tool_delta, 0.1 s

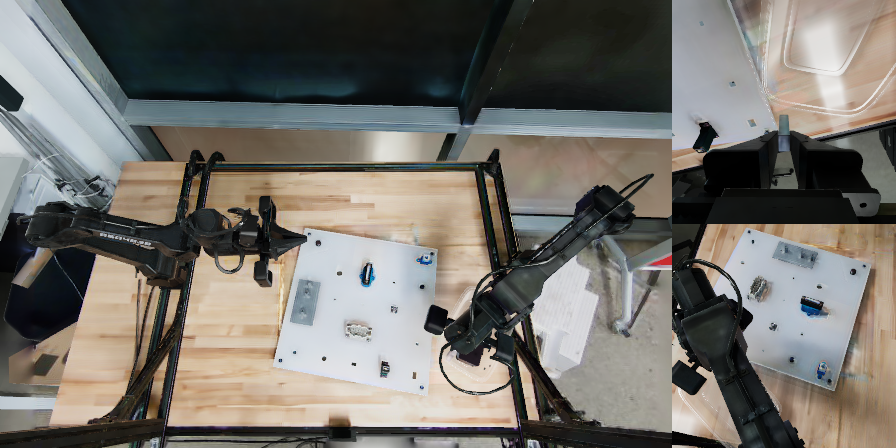R 270 903 107, -16 94 -32, 92 2 -39, 10. Camera 1031, 0 91 42, 100 0 0

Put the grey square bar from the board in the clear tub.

R530521497503483510490
